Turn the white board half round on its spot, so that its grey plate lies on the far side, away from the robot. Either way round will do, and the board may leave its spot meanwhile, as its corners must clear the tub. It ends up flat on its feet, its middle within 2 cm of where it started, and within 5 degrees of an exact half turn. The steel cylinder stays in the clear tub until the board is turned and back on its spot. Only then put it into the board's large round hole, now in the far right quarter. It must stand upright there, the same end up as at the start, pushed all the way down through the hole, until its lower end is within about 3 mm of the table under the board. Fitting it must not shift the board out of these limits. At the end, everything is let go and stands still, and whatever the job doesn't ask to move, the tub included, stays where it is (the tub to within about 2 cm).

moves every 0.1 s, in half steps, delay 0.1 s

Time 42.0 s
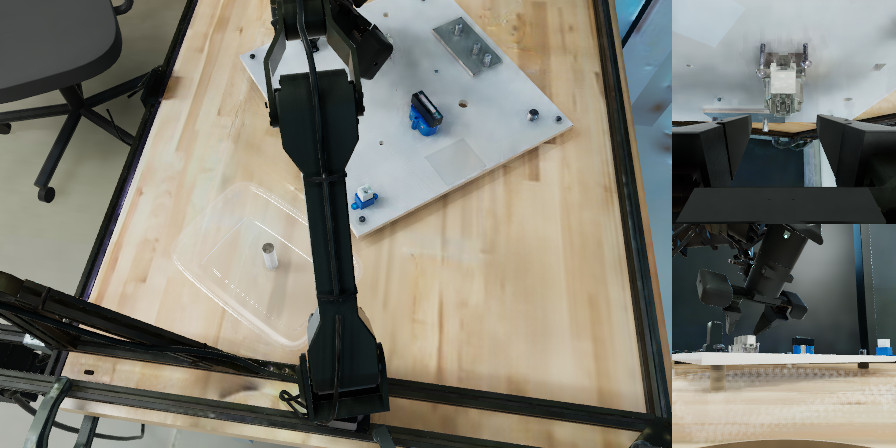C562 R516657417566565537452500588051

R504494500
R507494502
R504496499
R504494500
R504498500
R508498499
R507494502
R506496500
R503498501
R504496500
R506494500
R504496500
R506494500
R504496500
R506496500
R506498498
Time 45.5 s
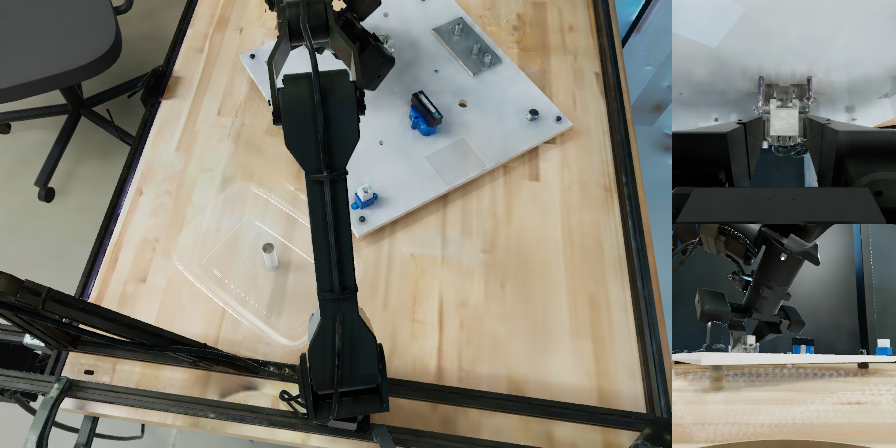C562 R517663418566565537452500588030

R505496502502500499471
R505486502504502499490
R508474505506504500490
R507470508508502499490
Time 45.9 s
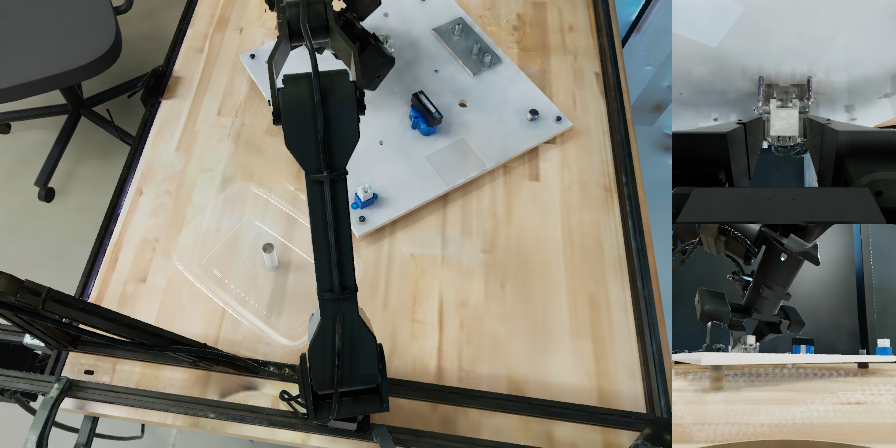C562 R517663418566565536452500588030

R508466505510502498490
R501472504508494499490
R500474504507488497490
R494476502505478496490
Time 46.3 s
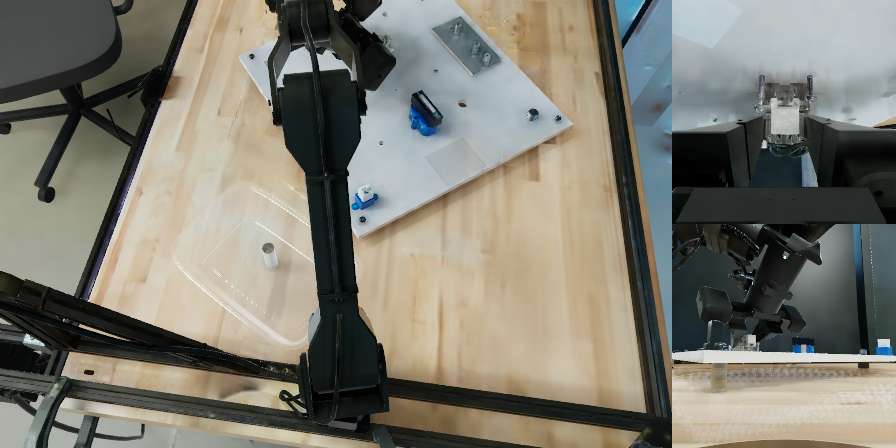C562 R517663418564566540448499585030

R491474504507470497490
R489474500507466495490
R487476499507466495490
R485478495507468495490
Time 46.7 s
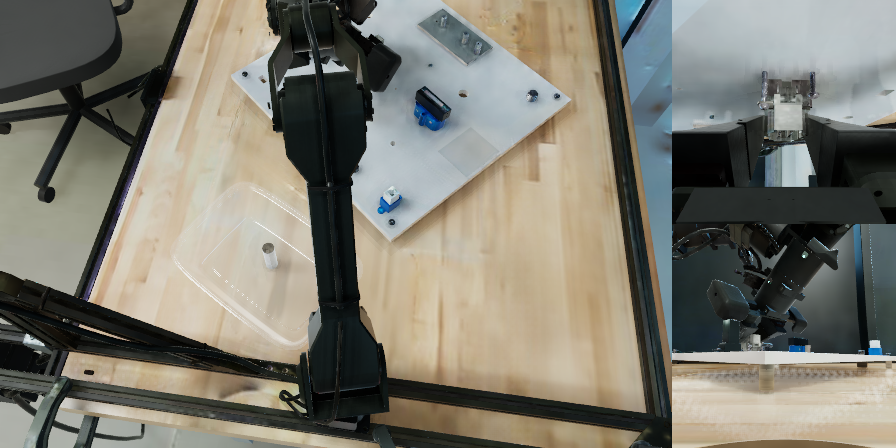C562 R513662417553565554429499570029

R485478493507468497490
R484476491507466497490
R484476491506466498490
R488474490507466497490
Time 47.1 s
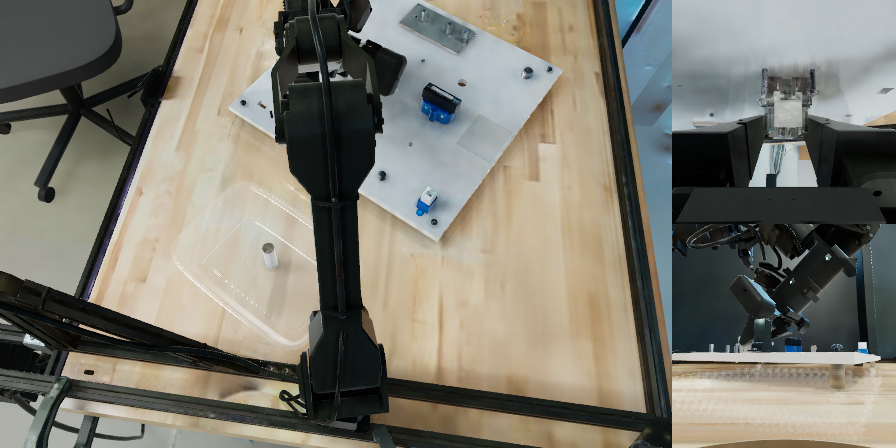C562 R510662414539565565415499552029

R486476490507466497490
R489478487507466495490
R489478487507464495490
R492476486507464495490
